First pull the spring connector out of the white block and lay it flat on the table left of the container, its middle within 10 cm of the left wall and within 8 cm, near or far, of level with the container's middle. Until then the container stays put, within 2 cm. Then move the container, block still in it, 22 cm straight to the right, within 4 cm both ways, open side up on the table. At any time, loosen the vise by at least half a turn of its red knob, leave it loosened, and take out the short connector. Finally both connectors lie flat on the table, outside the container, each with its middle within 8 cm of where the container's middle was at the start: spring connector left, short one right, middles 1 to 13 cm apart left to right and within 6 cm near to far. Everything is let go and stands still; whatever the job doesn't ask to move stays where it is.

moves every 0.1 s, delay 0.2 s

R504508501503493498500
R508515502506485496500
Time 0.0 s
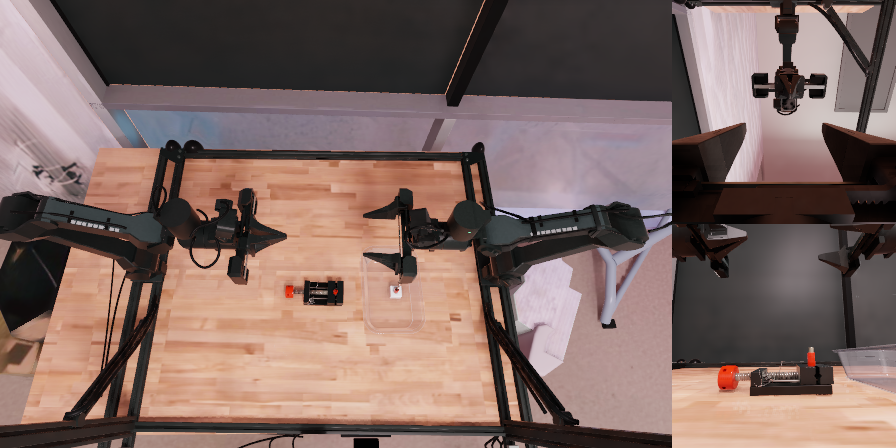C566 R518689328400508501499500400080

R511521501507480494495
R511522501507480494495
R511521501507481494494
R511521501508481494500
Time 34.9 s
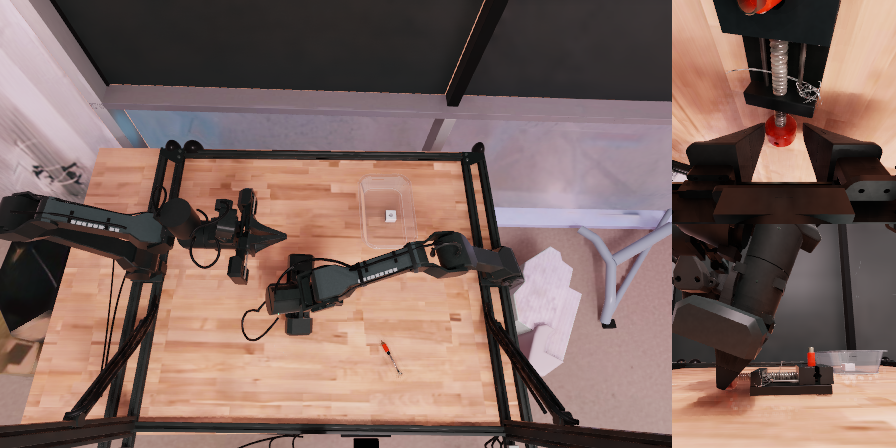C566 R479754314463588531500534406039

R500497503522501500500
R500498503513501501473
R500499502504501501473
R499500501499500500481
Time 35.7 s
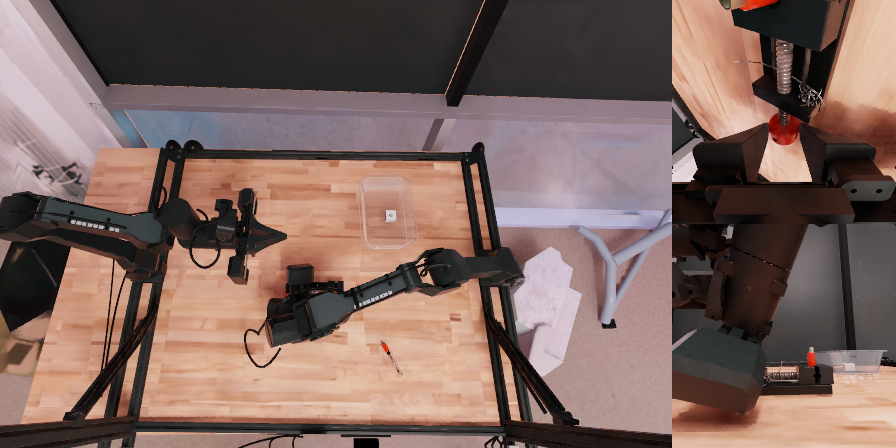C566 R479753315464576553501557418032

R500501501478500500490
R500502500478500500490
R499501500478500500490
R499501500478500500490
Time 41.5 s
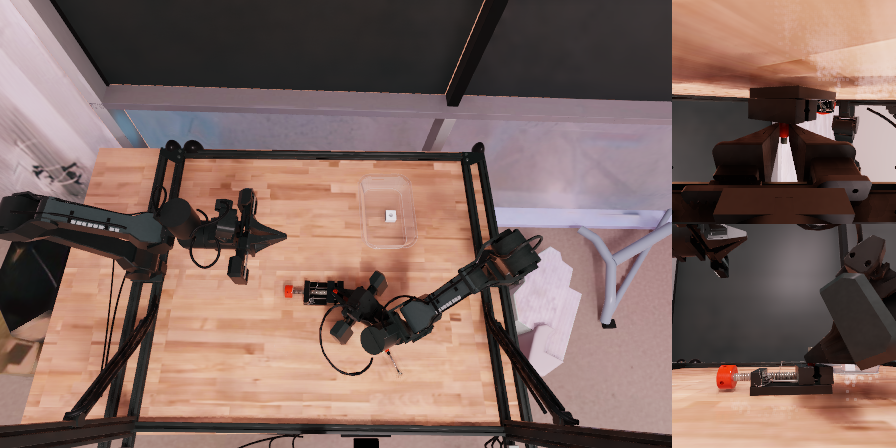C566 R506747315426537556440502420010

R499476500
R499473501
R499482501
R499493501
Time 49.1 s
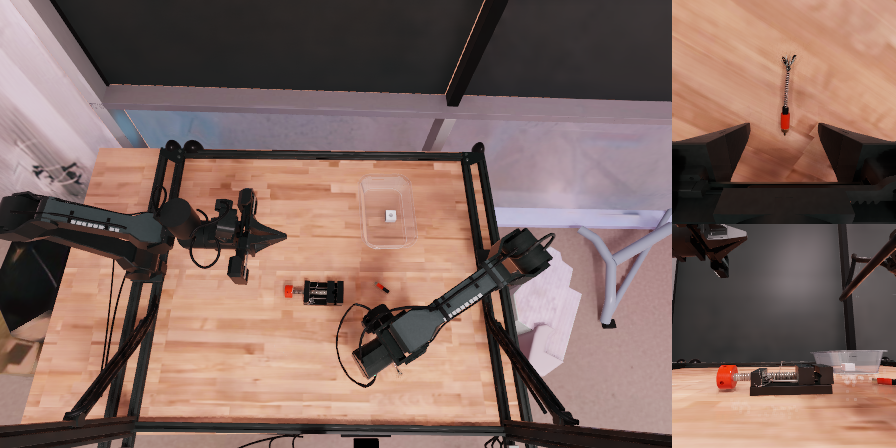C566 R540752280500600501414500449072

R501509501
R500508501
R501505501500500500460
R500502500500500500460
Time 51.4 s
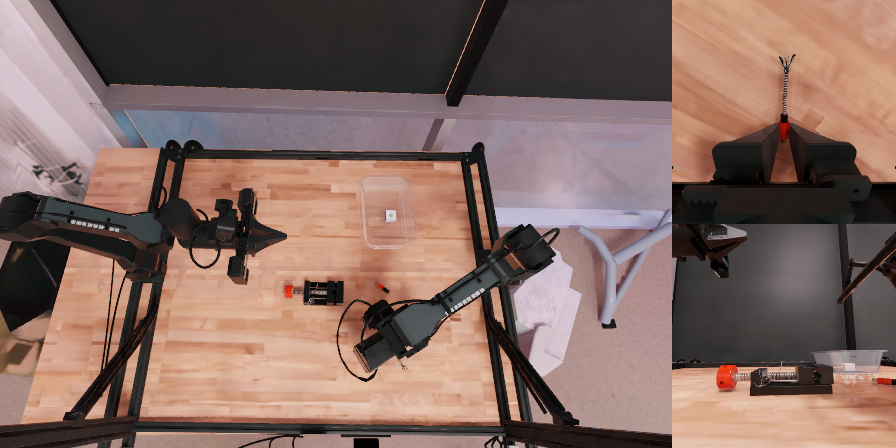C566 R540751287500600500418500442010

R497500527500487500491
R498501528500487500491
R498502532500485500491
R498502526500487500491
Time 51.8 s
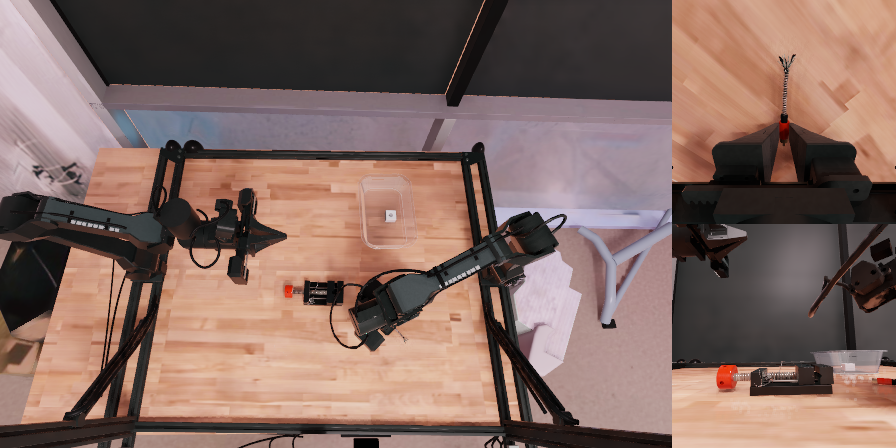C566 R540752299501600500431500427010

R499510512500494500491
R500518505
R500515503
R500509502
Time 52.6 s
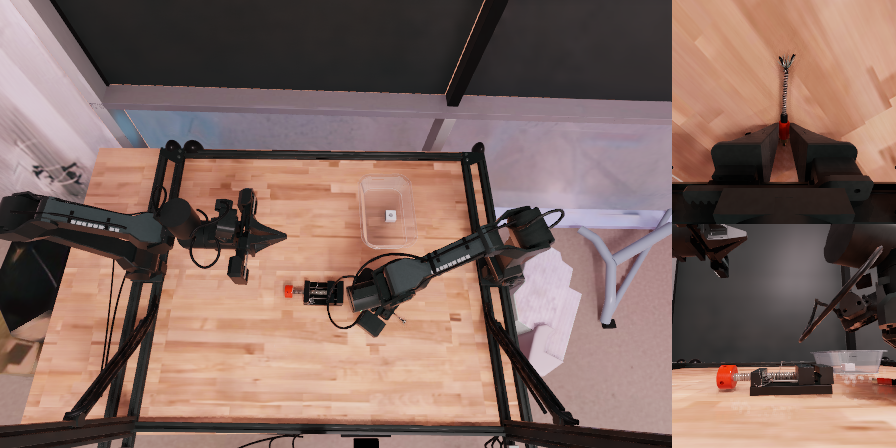C566 R539757307500600500441500419021

hold
hold
R500488500500501500506
R500476500500501500506
R500461500500500500525
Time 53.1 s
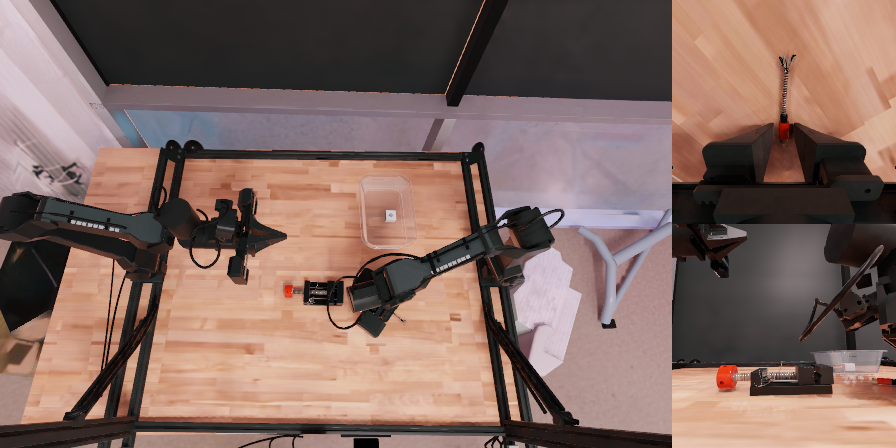C566 R539756307500600500441500419023

R501454500500500500522
R500459500500500500525
R501469500500500500514
R501484501500500500507
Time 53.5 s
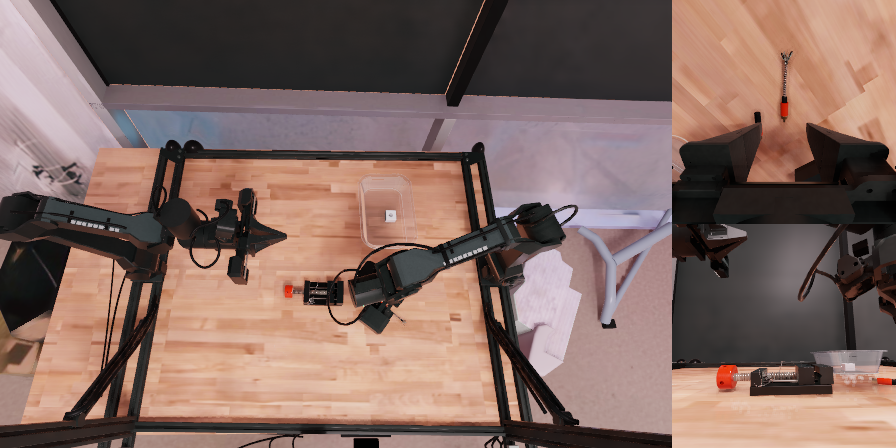C566 R539742307501600500441501419050

R500494500
hold
hold
hold
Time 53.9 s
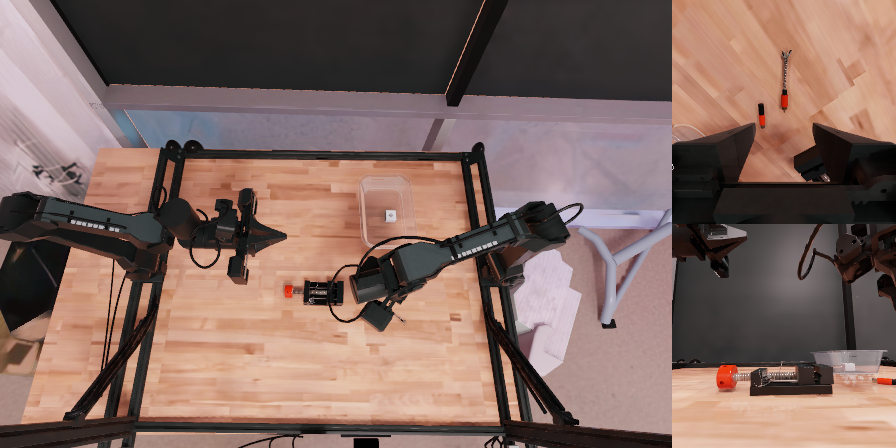C566 R539736307500600500441500419060

hold
hold
hold
hold
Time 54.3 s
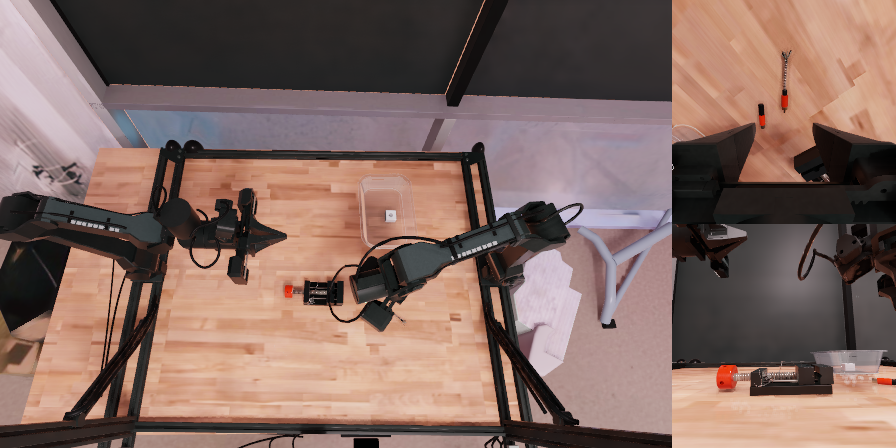C566 R539736307501600500441500419060

hold
hold
hold
hold
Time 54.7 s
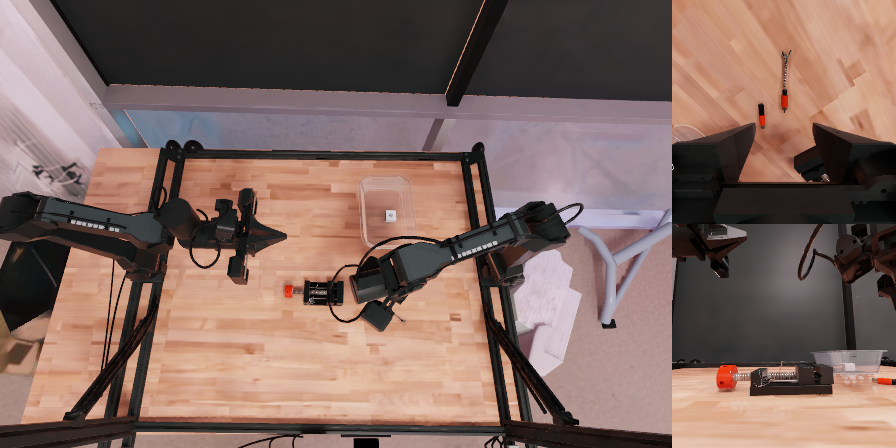C566 R539736307501600500441500419060

hold
hold
hold
hold
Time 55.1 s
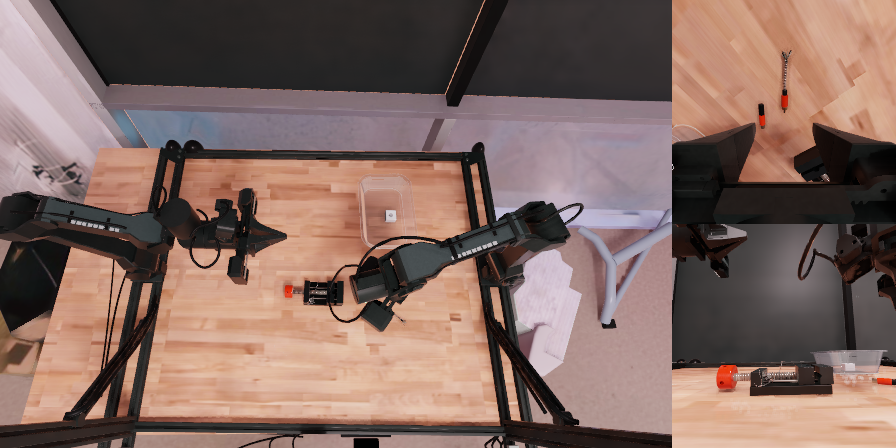C566 R539736307501600500441500419060

done
